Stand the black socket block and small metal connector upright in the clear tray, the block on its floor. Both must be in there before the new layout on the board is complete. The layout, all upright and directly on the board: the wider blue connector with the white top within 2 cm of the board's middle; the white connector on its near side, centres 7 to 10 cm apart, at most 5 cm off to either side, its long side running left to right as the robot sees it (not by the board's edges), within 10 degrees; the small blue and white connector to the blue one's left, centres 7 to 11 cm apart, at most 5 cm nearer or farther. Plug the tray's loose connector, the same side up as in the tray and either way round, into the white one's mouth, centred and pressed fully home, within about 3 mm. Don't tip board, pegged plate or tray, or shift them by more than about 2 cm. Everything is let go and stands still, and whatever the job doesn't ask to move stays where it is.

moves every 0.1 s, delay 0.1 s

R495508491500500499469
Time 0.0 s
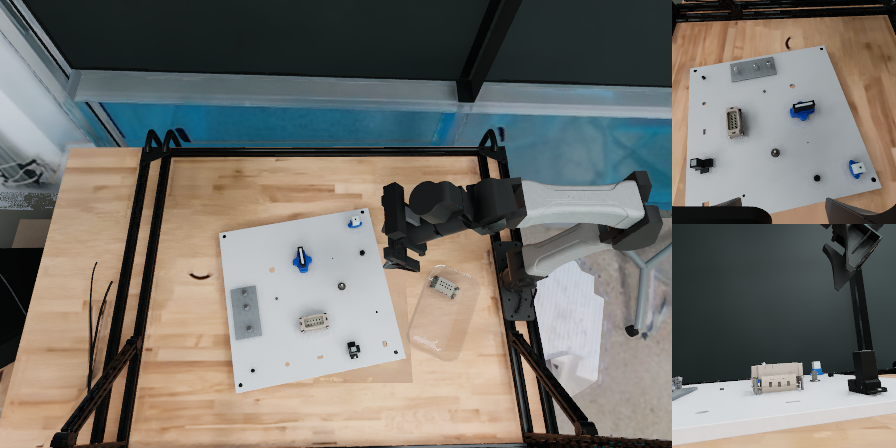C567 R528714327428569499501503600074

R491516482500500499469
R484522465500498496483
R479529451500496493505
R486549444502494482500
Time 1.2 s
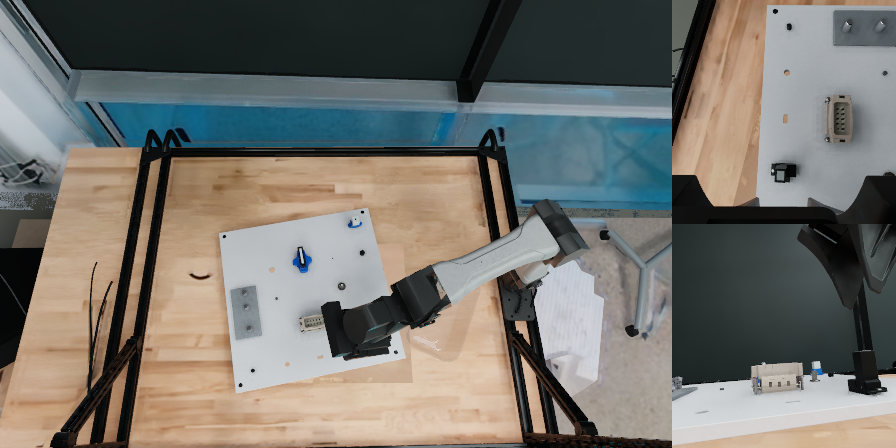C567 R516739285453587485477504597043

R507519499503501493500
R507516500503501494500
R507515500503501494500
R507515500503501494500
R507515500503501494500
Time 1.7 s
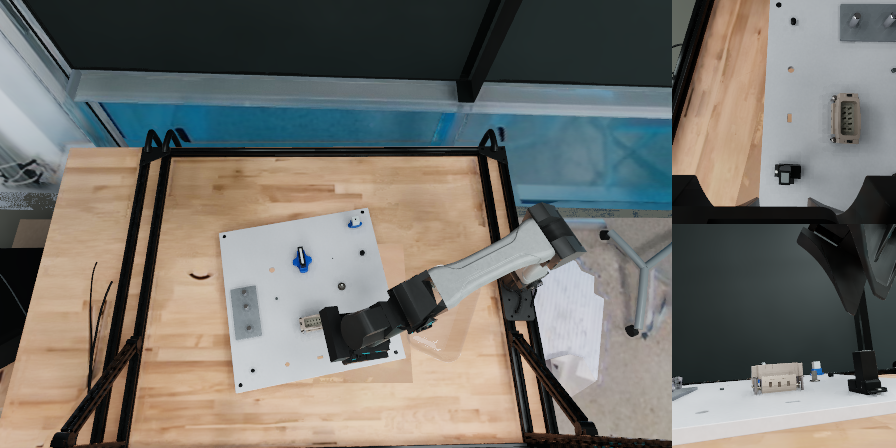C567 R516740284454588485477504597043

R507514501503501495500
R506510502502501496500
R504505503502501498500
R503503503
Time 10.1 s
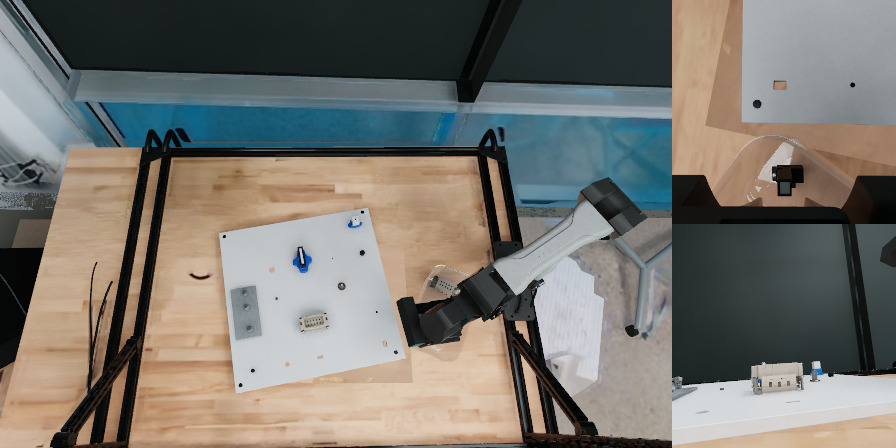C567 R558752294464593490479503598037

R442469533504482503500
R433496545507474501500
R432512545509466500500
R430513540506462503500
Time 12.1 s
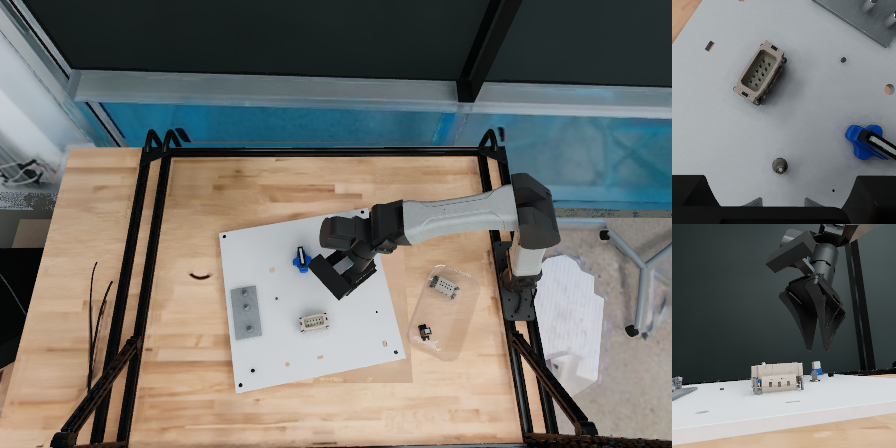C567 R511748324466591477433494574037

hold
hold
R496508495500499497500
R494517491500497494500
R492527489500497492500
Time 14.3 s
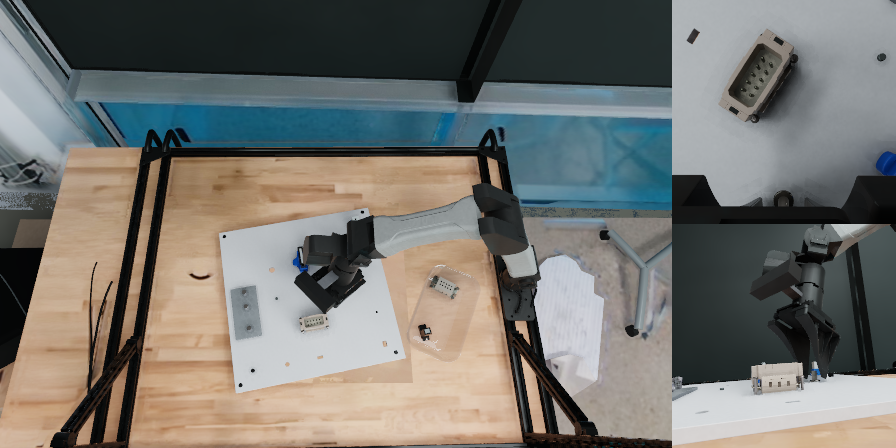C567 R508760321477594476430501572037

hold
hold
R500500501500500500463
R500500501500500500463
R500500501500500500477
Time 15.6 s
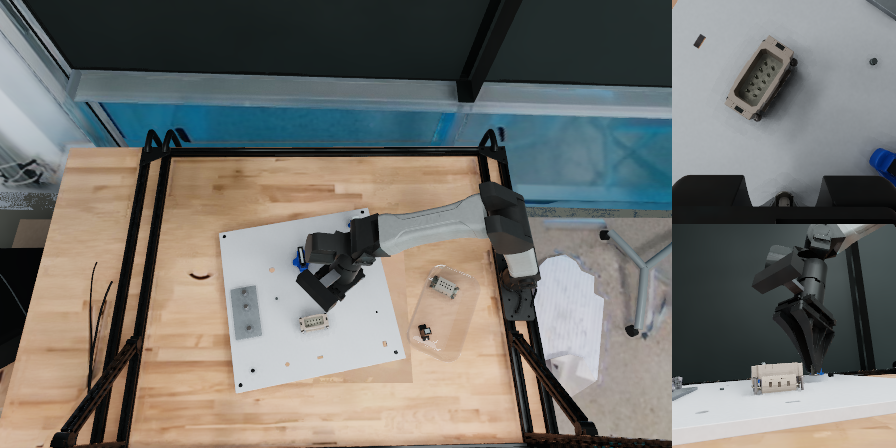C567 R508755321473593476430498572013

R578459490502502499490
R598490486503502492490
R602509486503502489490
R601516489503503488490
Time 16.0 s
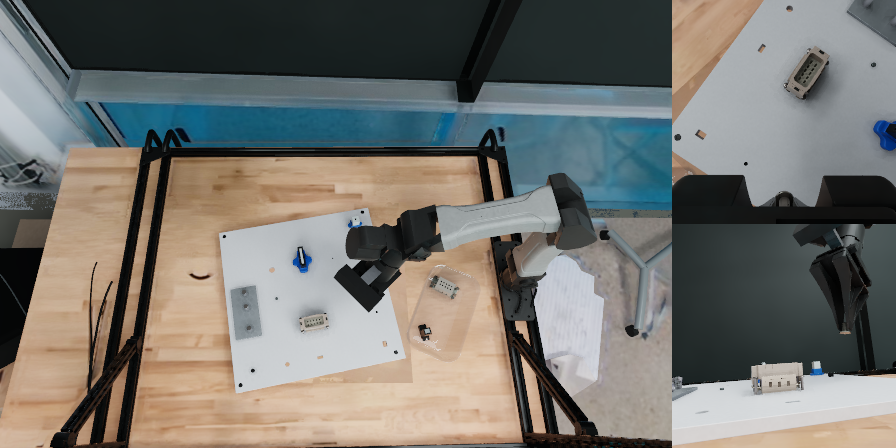C567 R527741315467591474429495571013

R599515493504504489490
R585519492503504495490
R573526490501504499490
R551542495502505498490
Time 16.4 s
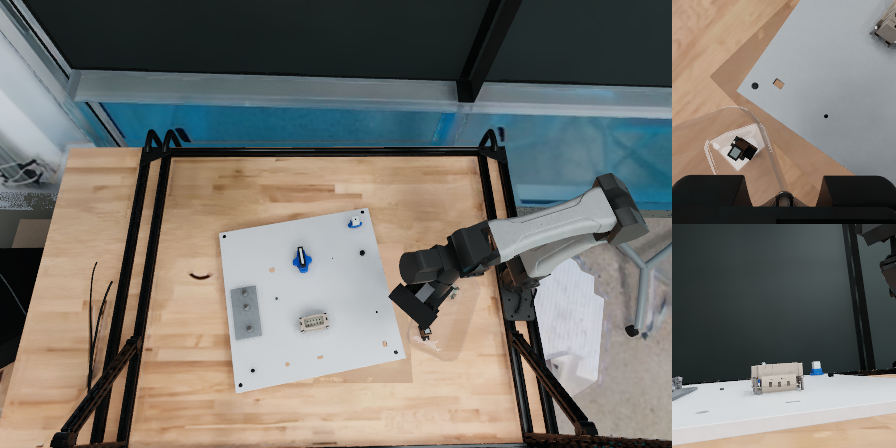C567 R555746309475593474428500569013

R528553499503506498490
R507548503503506500490
R498539503502505503490
R495524501501503504490
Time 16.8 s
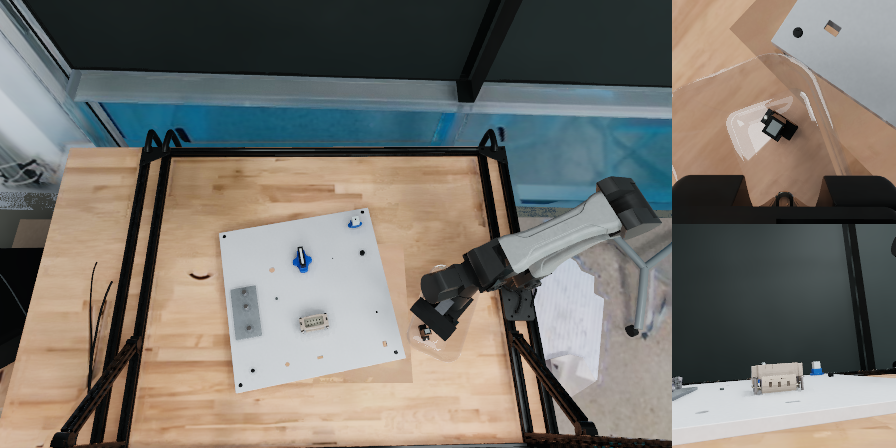C567 R567761308480595475429504571013

R495515501500501504490
R498509502
R502507503
R505507505
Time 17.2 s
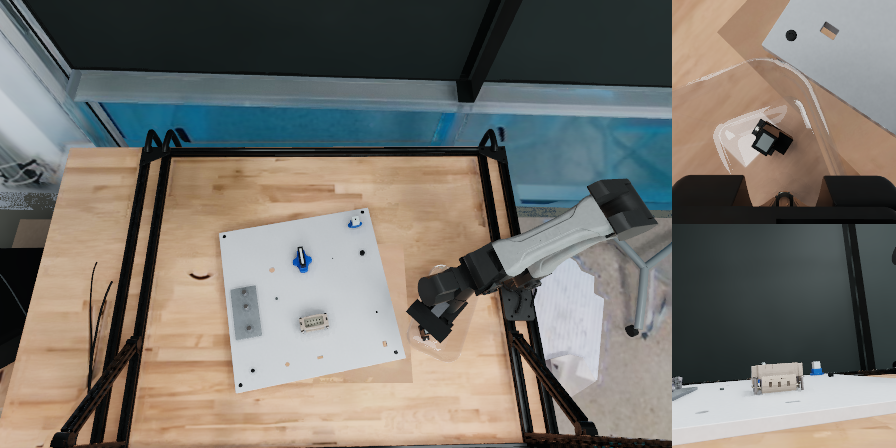C567 R565765307477594474430502571013

R506507505
R507507506
R508507506
R507506505
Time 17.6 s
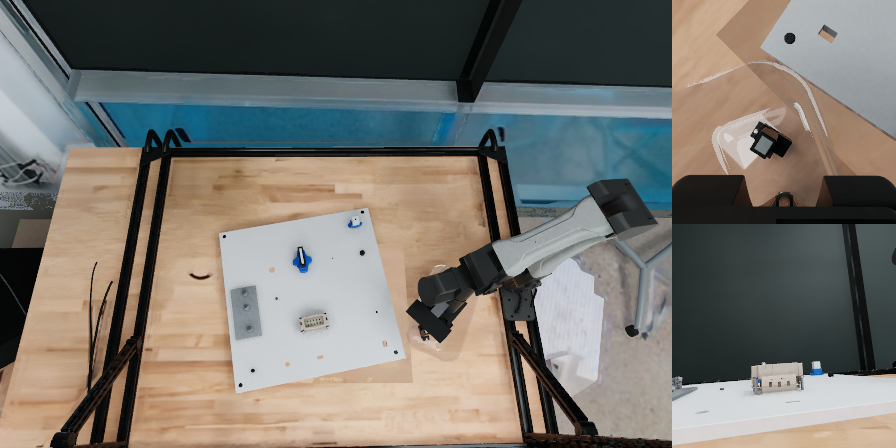C567 R565766307477594474430502571013

R504503504
R500500502
hold
hold
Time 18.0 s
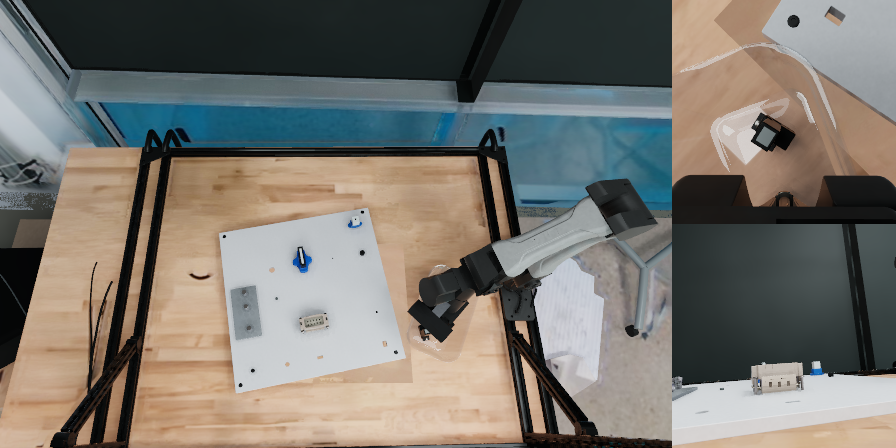C567 R566767308478594476430502571013

hold
hold
hold
R500498499500500500523
R500497499500500500523
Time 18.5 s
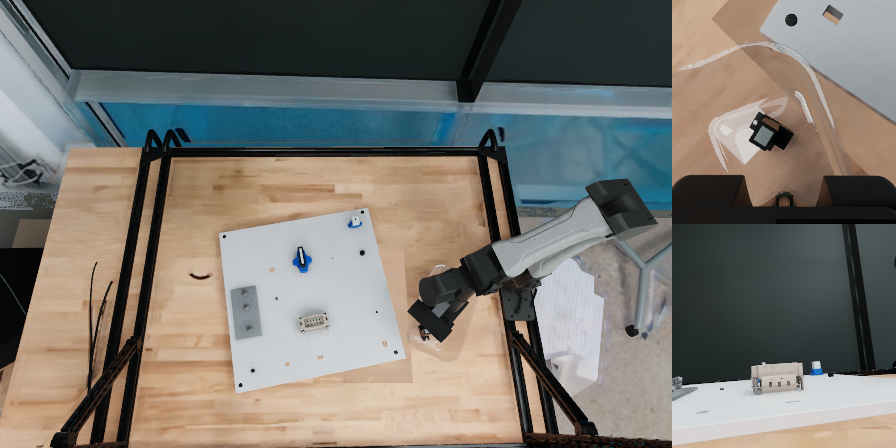C567 R566767308477594476430501572013

R499481499499500501521
R498465499499500502500
R499441501499502501500
R498424502499504501500
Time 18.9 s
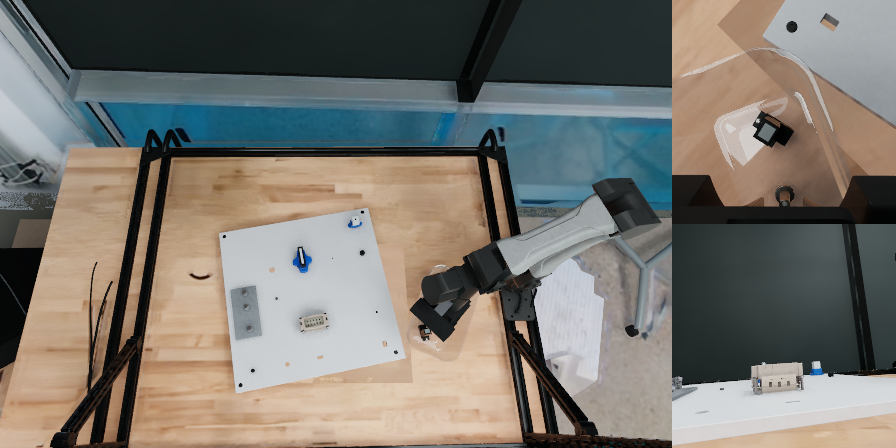C567 R566762308475594476430500571034

R481433511499506498500
R467450520499508494500
R443477529499513495540
R425493529497514499540
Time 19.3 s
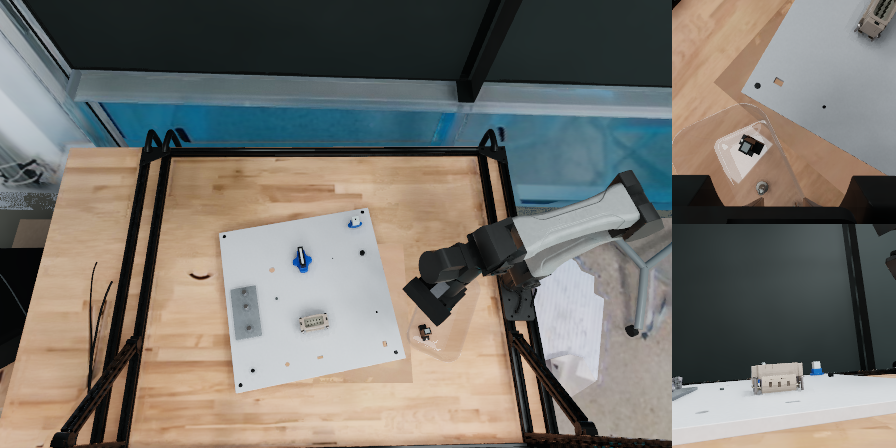C567 R551740313467592478440497580048

R419500530496516503526
R411499531497519507505
R406496531497520510500
R405495531497522511500
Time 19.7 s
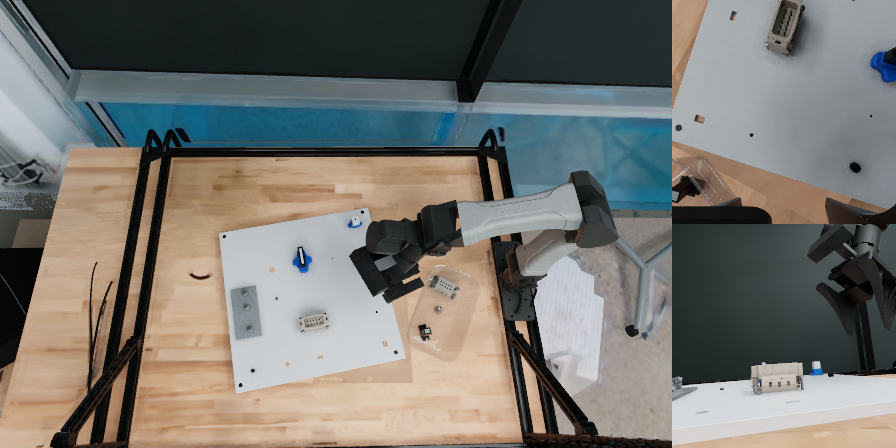C567 R531742322464592484454498589075

R410498532497521509500
R417501534498521506500
R432504531498517502500
R445506527498514499500
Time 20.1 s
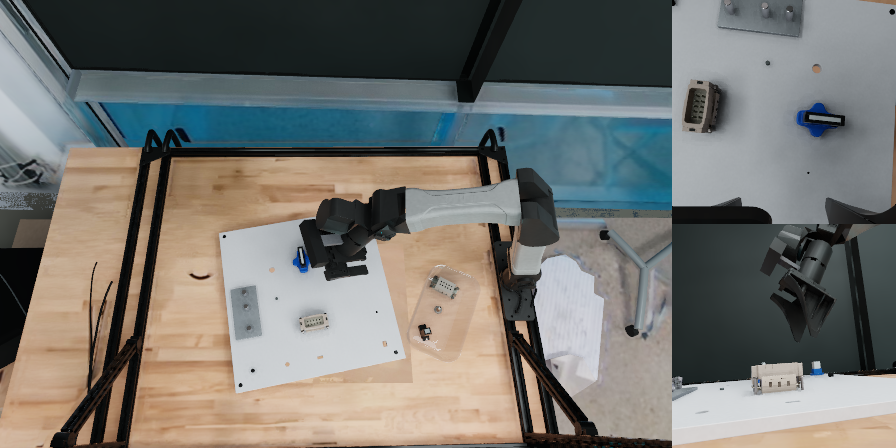C567 R503742332454588490473497596074

R463507518498509498500
R475508511498504497500
R491510506498502495500
R499510505498501495500
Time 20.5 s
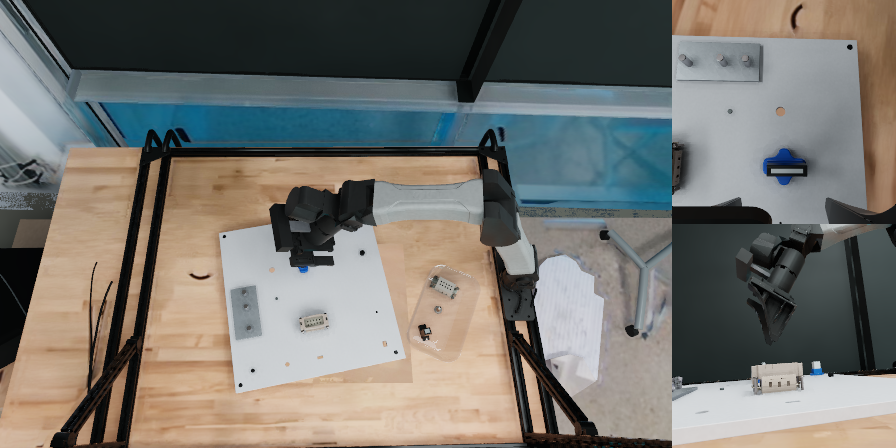C567 R488742337450586493481497598074

R504510504498501494500
R504509504498501495500
R503509504498501495500
R502508504498501496500
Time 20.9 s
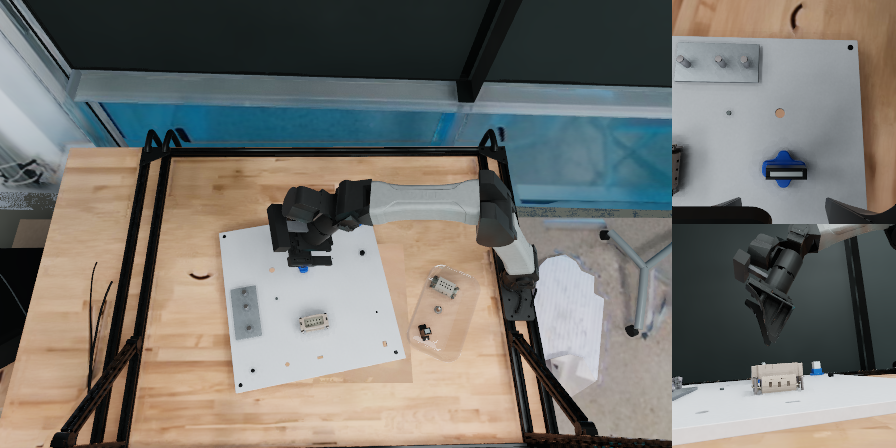C567 R488742337451587493481497598074

R502508504498501496500
R503506503499501497500
R501502500
R500499498
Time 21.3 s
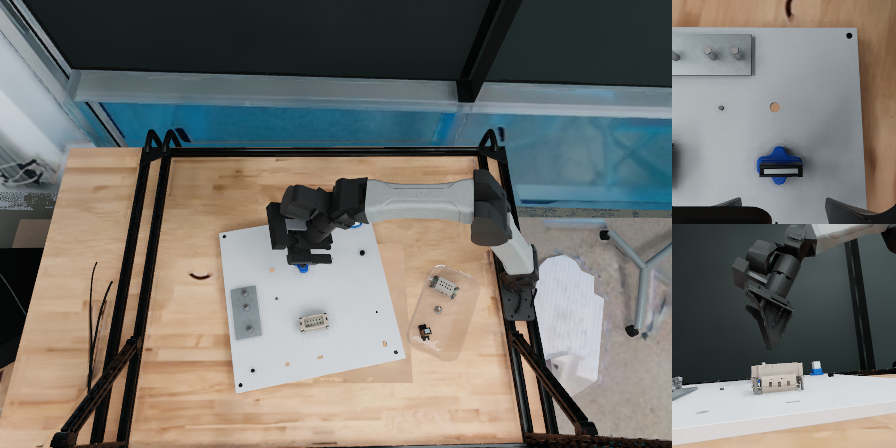C567 R489744338454589493482498598074

R498498497
R498499497
R499499498
R499499498
R499499498
R499499498
hold
R492507497
R486515495500501499500
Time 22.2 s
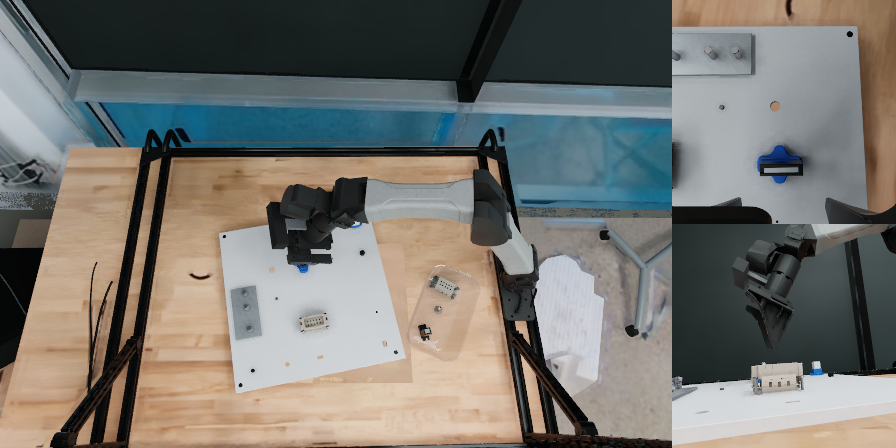C567 R489744338454589493483499598074

R481525495
R480532494500501497500
R488531494500499496500
R492524495500498497500
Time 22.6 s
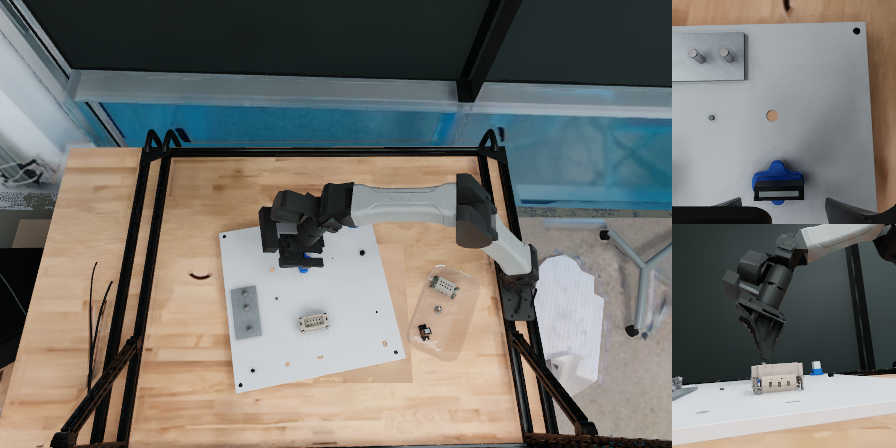C567 R485752338457590492484500599074

R498512497
R498503497
R497499497
R497500497
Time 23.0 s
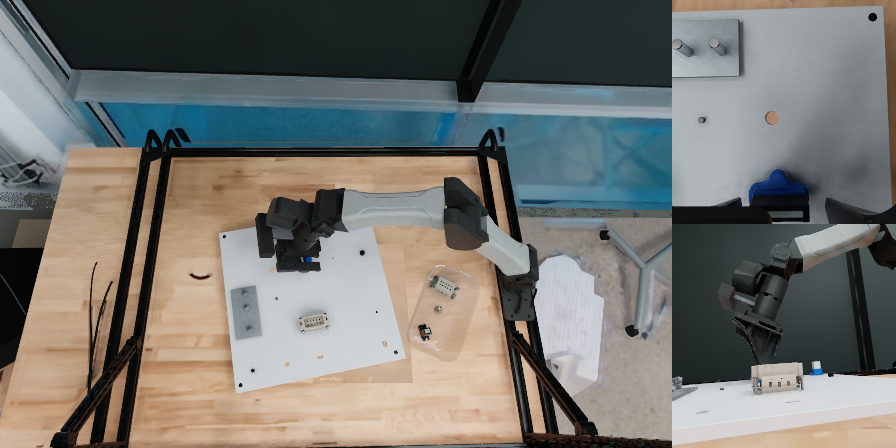C567 R484757337460591492483501599074

R497499497
R497500497
R497499498
R497499498
R497499498
R497499499
R497499500
R498500501
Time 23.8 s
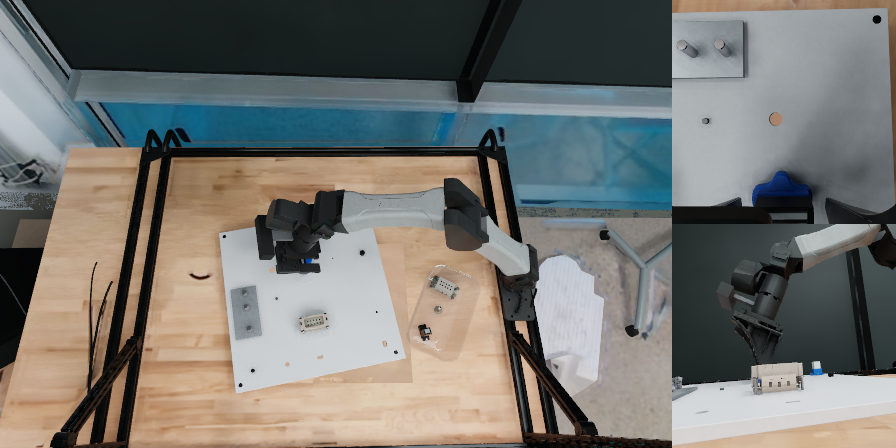C567 R484757337460591492483501598074

hold
hold
hold
hold
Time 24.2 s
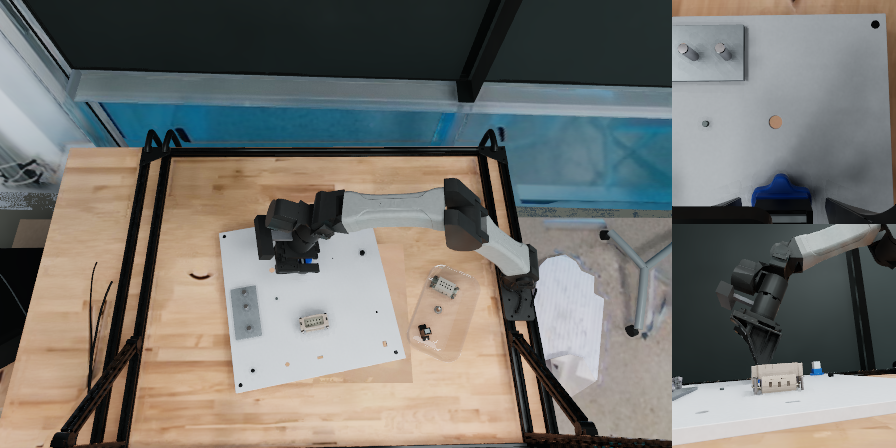C567 R483756337459591492482501598074

hold
R501501501500500499460
R501501501500500499460
R501500501500500499460
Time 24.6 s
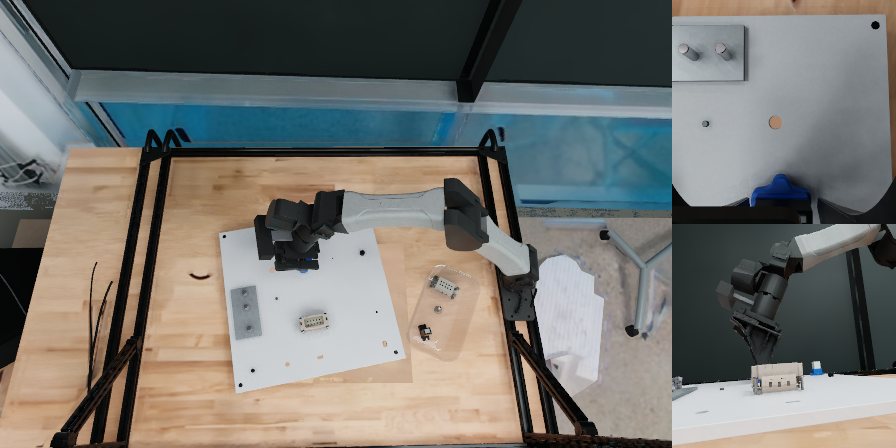C567 R483756337458591492482501598052

R502501502501500499460
R502502501500501499460
R502502501500501499460
R504488500501500501490
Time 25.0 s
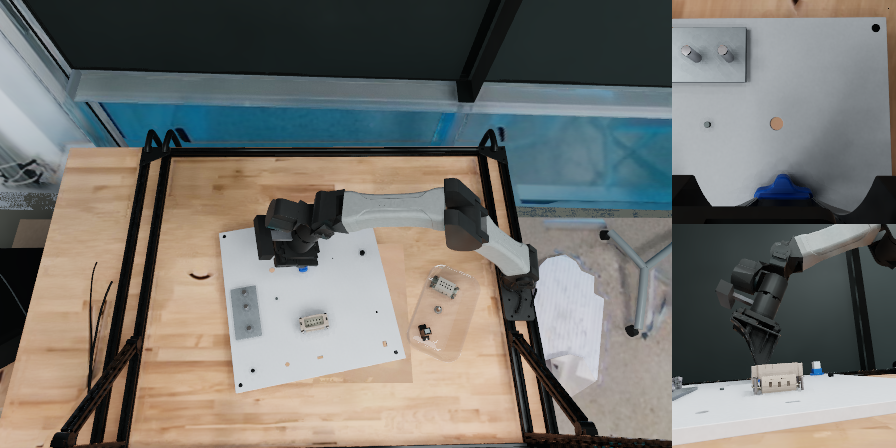C567 R483756337458590491482501598044

R505474499501500504490
R513468482501502502490
R521462465501503501490
R518469452501504504490
R511481446500504507490
R507502461500505504490
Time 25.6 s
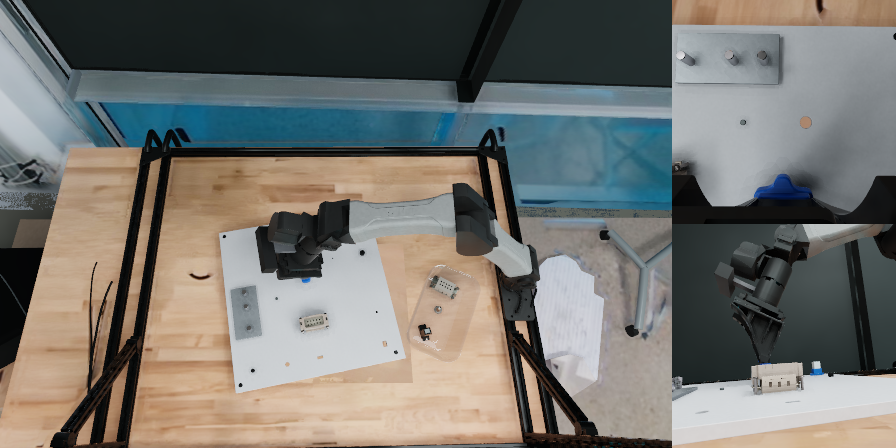C567 R487751323458590490479501598044

R502516480501505501490
R501512496501505499490
R501509506500505498490
R502509507500504497490
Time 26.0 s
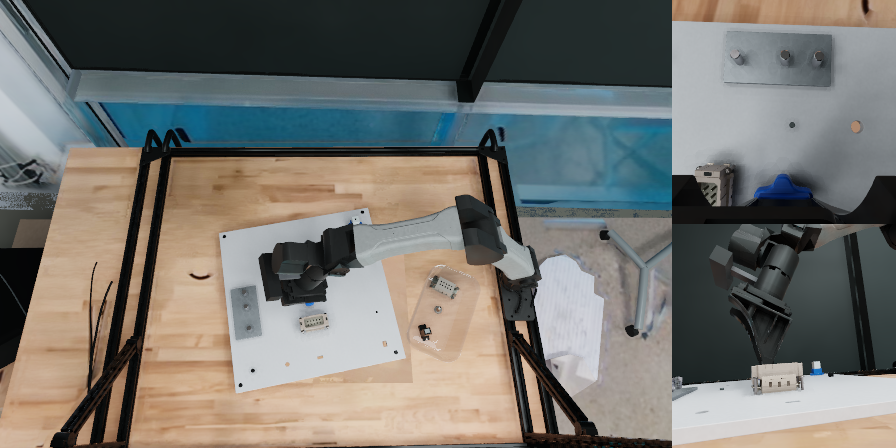C567 R487754315458590489477501597044

R502507507500504498490
R502503507500504499490
R501500507500504499490
R501500507500504500490
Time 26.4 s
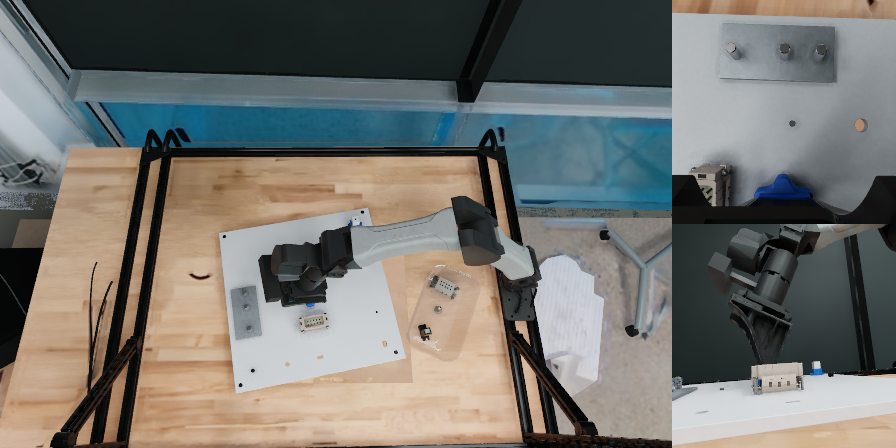C567 R488756316459591489478501597044

R501500506501504500490
R501500506500504499490
R501500504500503500490
R501500503
R502500501
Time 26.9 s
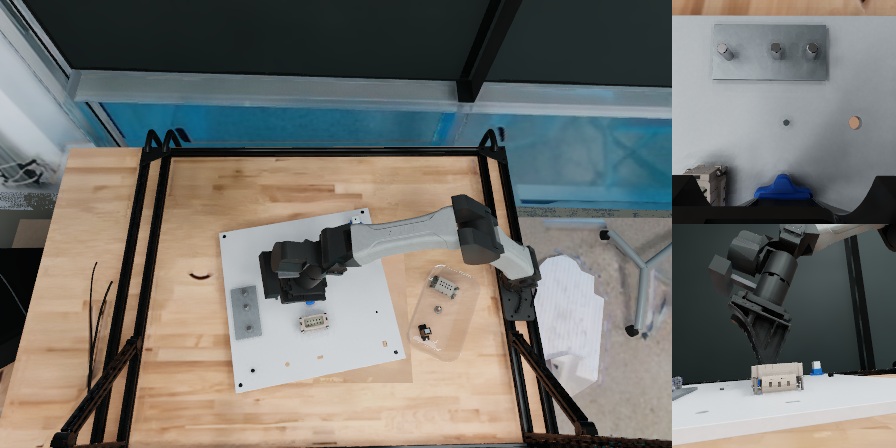C567 R487756317459591490480502598044

hold
hold
hold
hold
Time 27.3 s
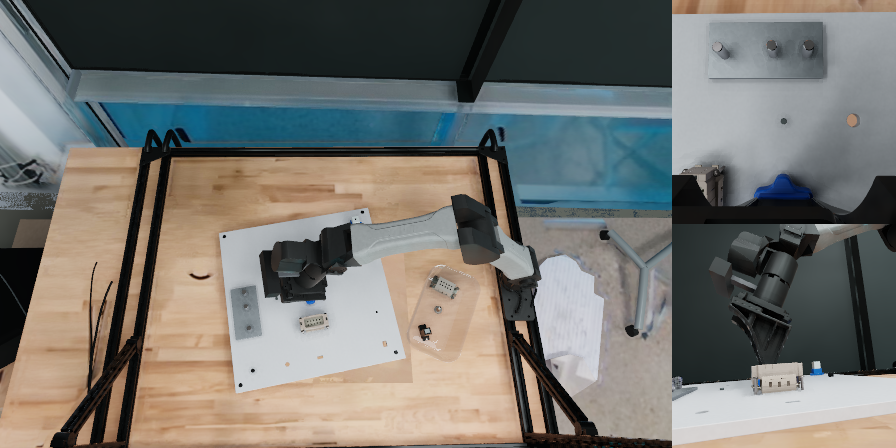C567 R488756317459591491481502598044

hold
hold
hold
hold
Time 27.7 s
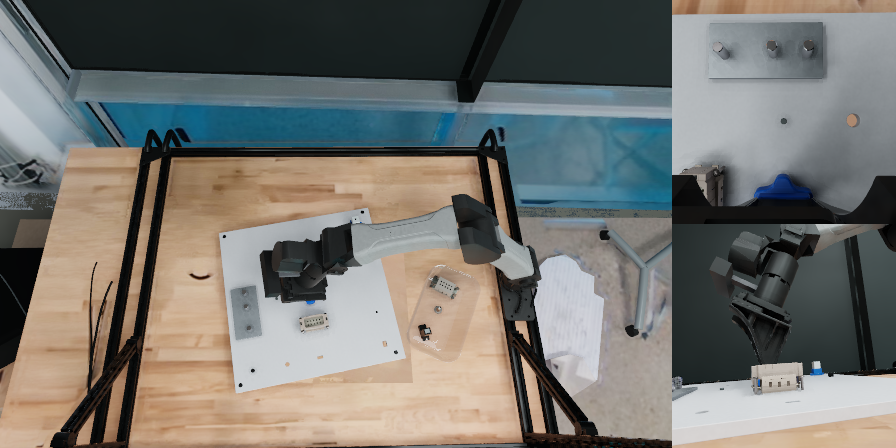C567 R488756317459591490481502598044

hold
R500498500501500499528
R500498501501500499528
R501487501501500502527
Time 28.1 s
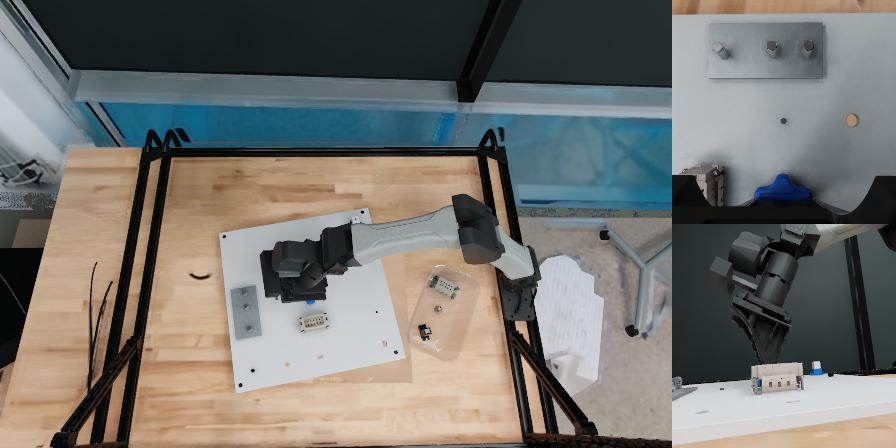C567 R488756317459591491481501598053

R504477500499500504508
R504453497499500507500
R502428494499501510500
R507436476500501506500
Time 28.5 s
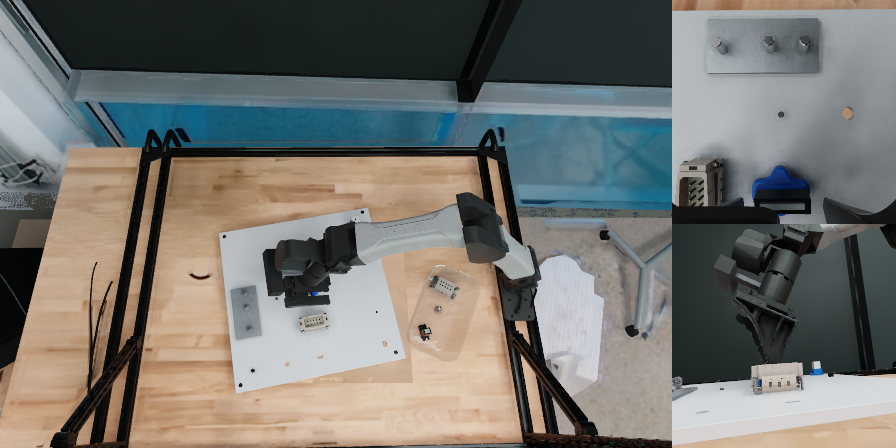C567 R490753318458590492482500598071

R515454458500501500500
R526489450500499492489
R536517452500499485489
R527515467499500489500
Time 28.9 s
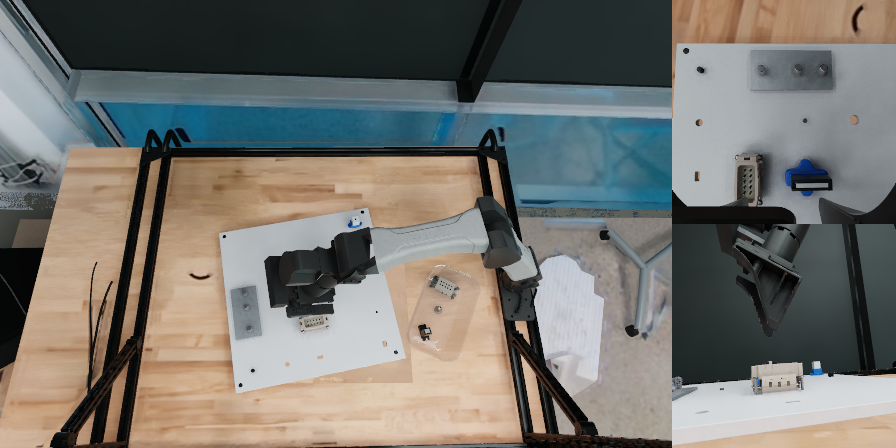C567 R492741307455589493481499598059

R514509479498501495500
R506504490499501497500
R502501495
R500500498
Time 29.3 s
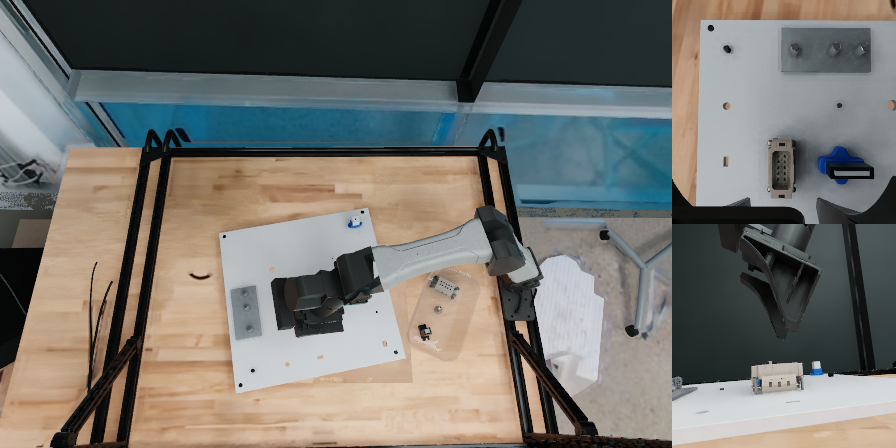C567 R496744300460591492481500598058

R500500497
R500500497
R500499497
R500499497
R500499497
R499499497
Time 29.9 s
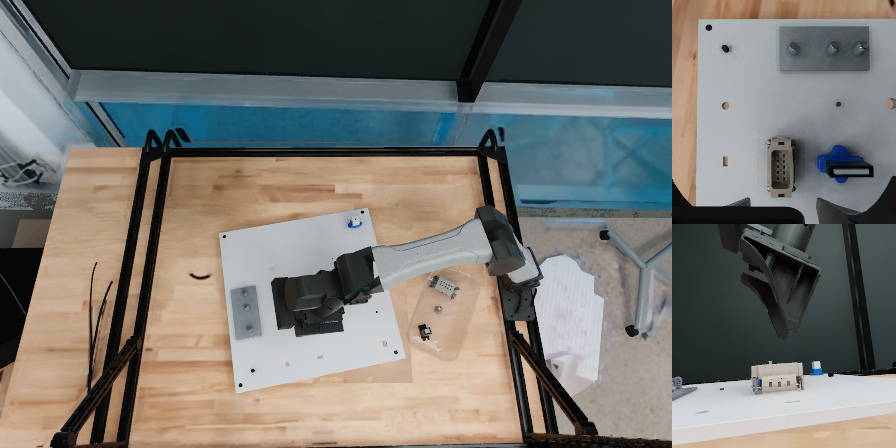C567 R497744300461592492482500598058

R499500497
R499502498
R501504498
R500504498
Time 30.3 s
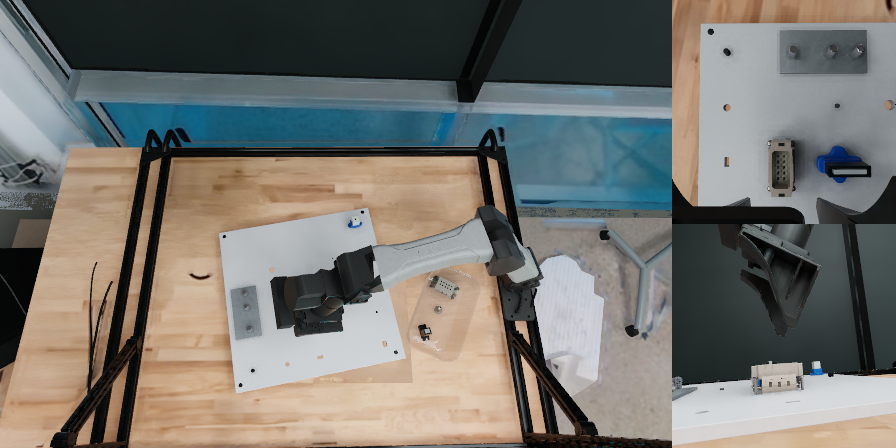C567 R496743300460591492482500598058

R500502498
hold
hold
hold
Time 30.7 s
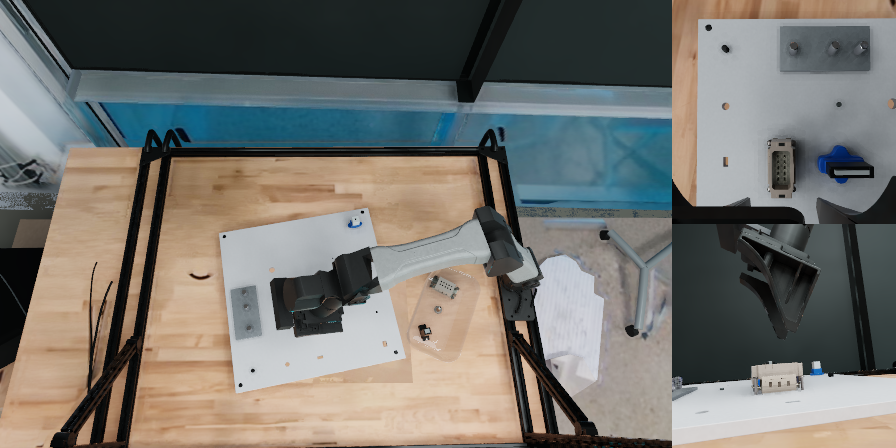C567 R496744300461592492482500598059

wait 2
R494508496
R487516492499500500500
R482526491499500499500
R480532491
R488531497500500497500
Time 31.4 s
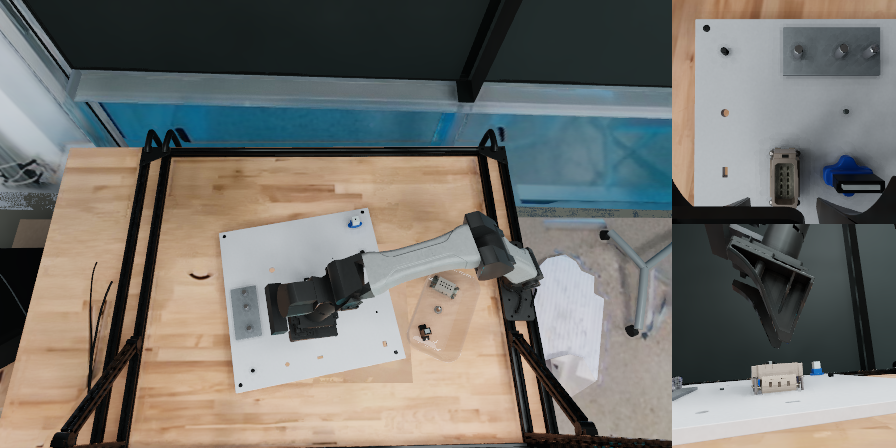C567 R494749298463593493481500598059

R494525501500500496500
R495512501
R496503501
R497498502
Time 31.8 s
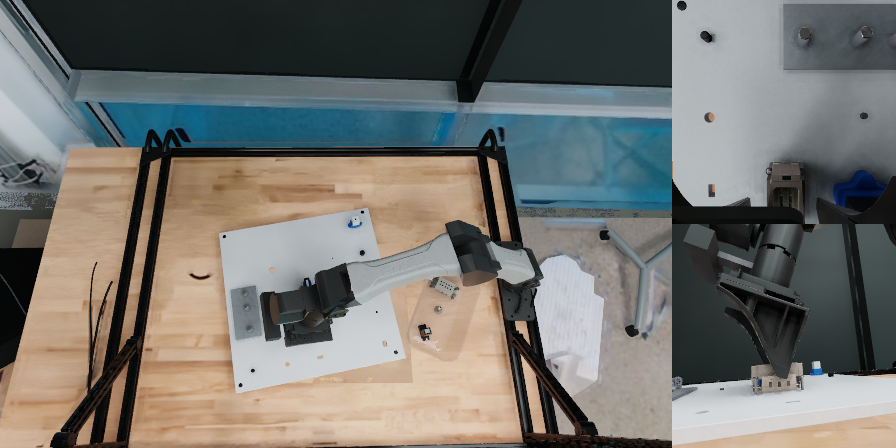C567 R493757298468595494481500598059

R497498502
R497498502
R498499502
R498499501
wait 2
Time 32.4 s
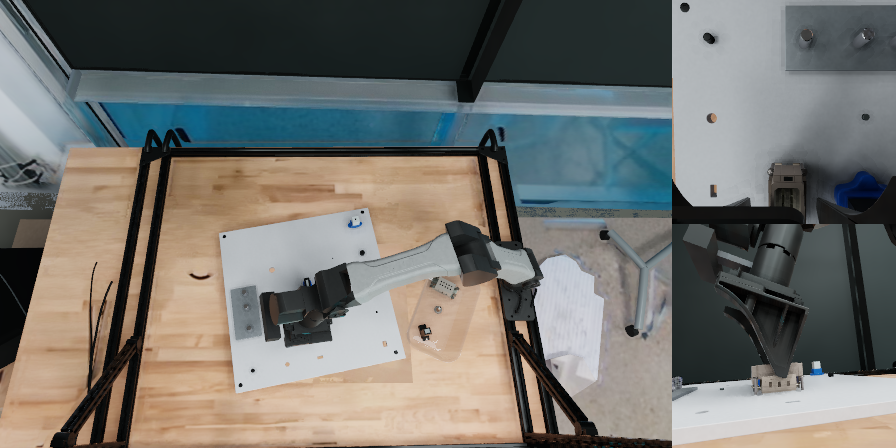C567 R492757298468594493481501598059

hold
R498499501
R498499501
R498499501
R498499501
hold
R498499501
R499499501500500501460
R499499501500500501460
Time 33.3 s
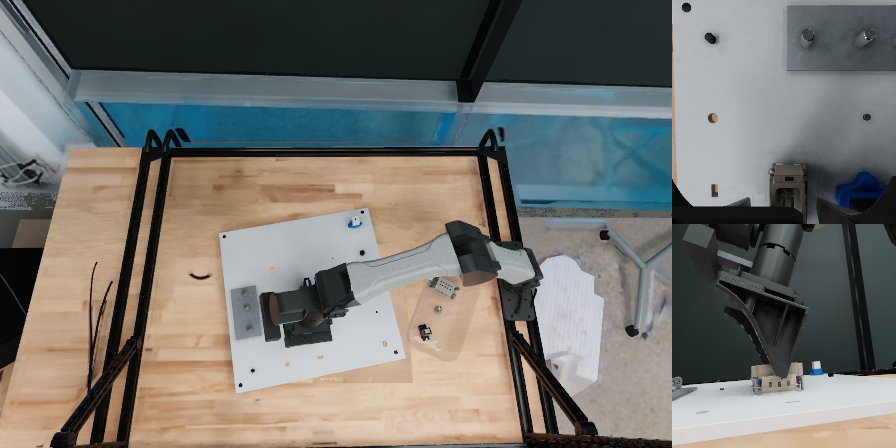C567 R492757297468594493481501598052

R499499501500500501460
R499499501501500501471
R500499501501500501472
R500499501501500501472
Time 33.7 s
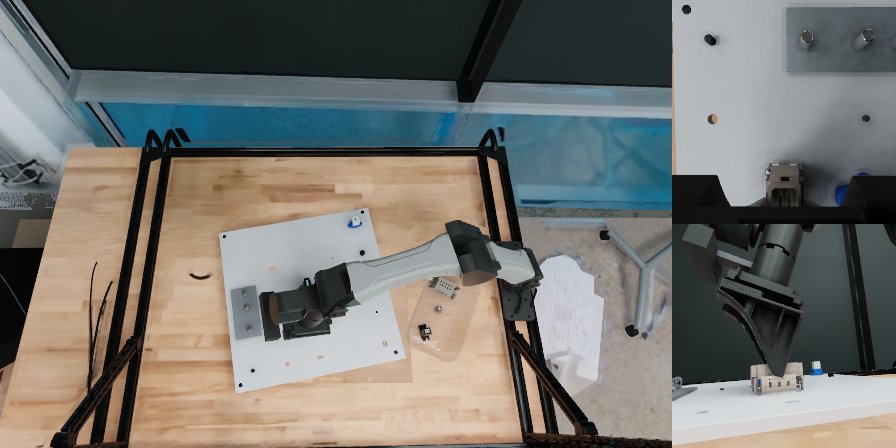C567 R492757298468594492481501598029

R502487501500500503490
R504474502500500505490
R505448502498497509490
R504422502496493512490
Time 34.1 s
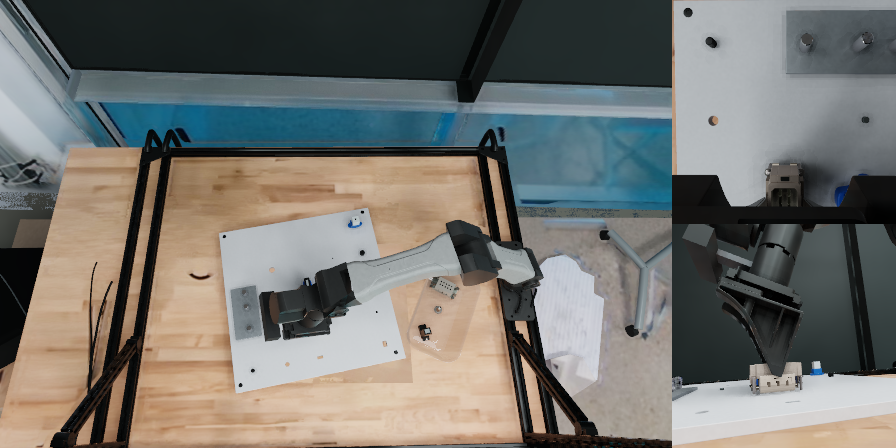C567 R492756297466594492481501598029

R511422510498477510490
R519434518501463506490
R532468525504451499490
R542498527507445493490
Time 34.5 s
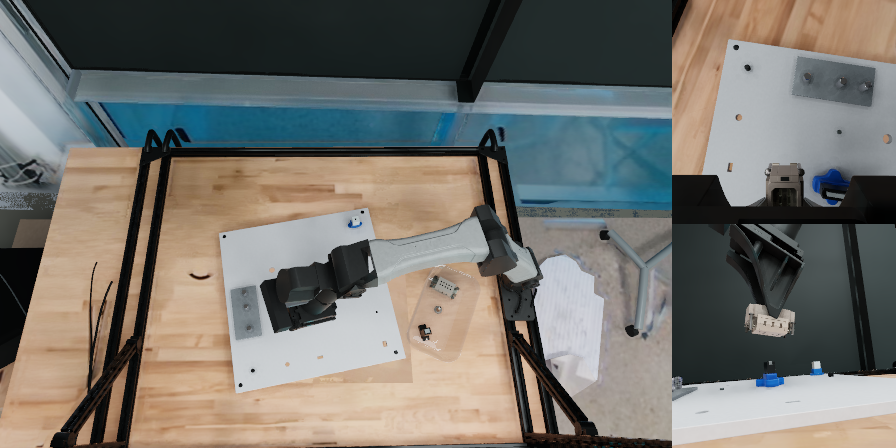C567 R492737301458589483461499592029

R544514524508441492490
R545518520508439493490
R541516517506438496490
R537511517504438500490
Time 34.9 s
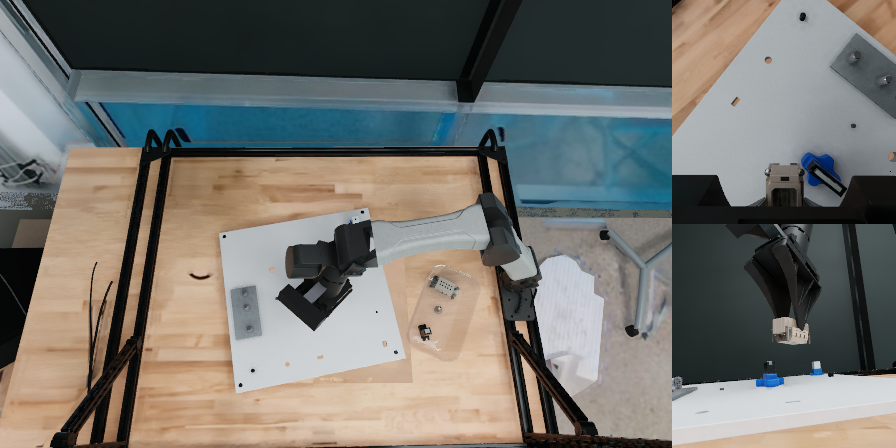C567 R500742310476593472420498560029

R525518516503445503490
R515527515502452505490
R506526508501467503490
R499522501499479501490
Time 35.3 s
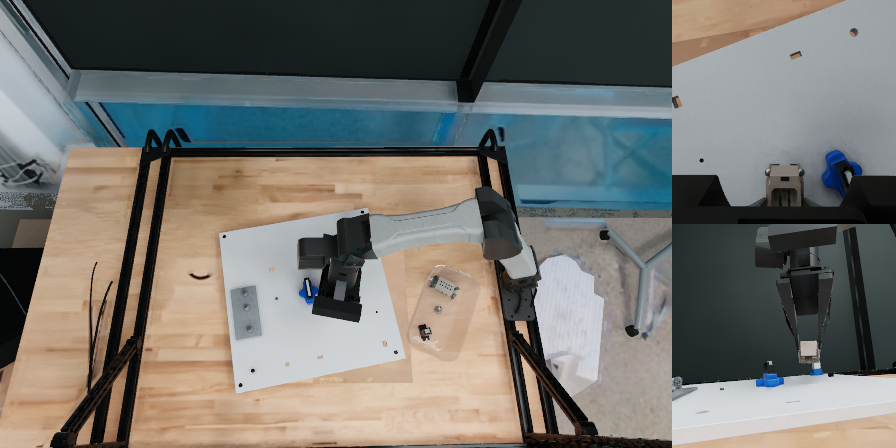C567 R507750316492594467401497514029

R500516497500489498490
R508520497501494493490
R509516498501497493490
R508510498501498495490
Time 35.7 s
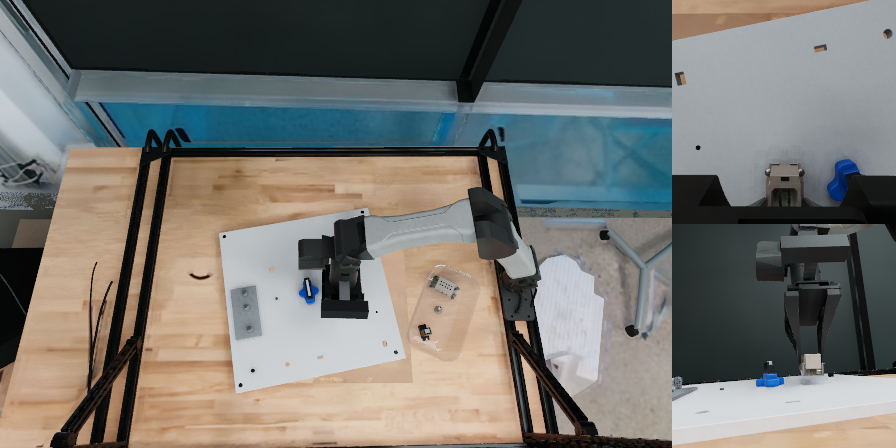C567 R507755317496594466400497502029

R507506498501499496490
R507505498501499496490
R507505498501499496490
R507505499501499496490
R507505500501499496490
R507505500501499496490
R506503500501500497490
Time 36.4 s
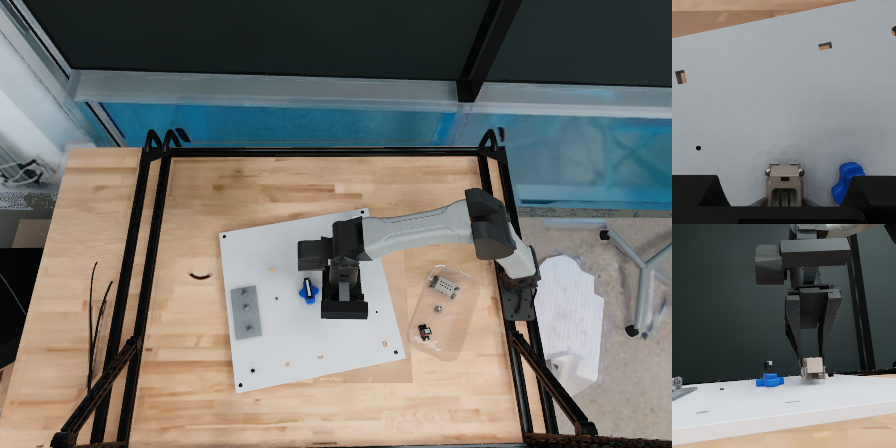C567 R508756317498594466400499502029

R503501500
hold
hold
hold
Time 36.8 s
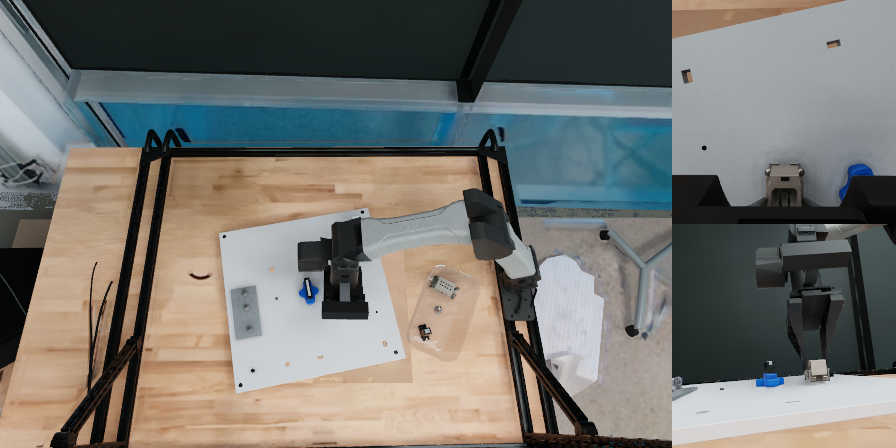C567 R509756317501594466400501502029

hold
hold
R499499499500500500528
R499498499500500500528
R501487500500500503527
